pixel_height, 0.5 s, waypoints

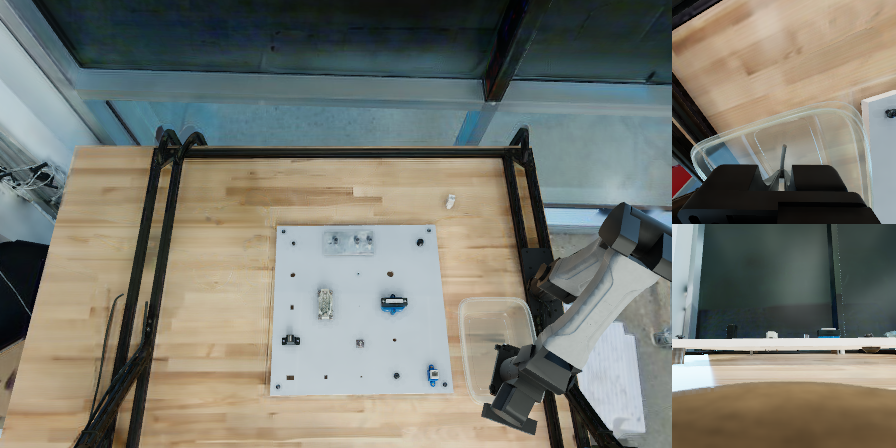R 370 1003 132, 4 100 3, -94 3 34, 6. Camera 1040, 1 92 40, 100 -1 0

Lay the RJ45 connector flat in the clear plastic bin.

R504349027507495502494
